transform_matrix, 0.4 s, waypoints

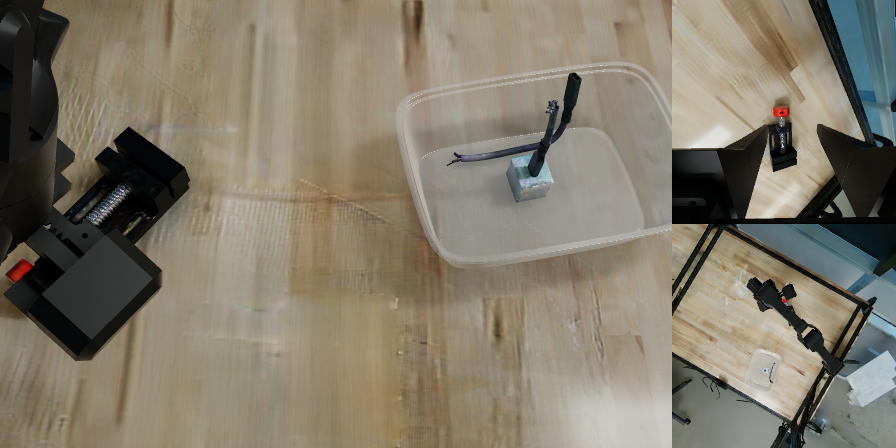R 401 -162 118, -15 -32 -93, -58 -74 35, 57. Camera 615 33 552, -46 1 -89, 0 100 2
matrix: 0.799 -0.583 -0.148 0.401 -0.596 -0.735 -0.323 -0.162 0.079 0.347 -0.935 0.118; gripper: 0.057

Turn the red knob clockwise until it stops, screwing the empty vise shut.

done
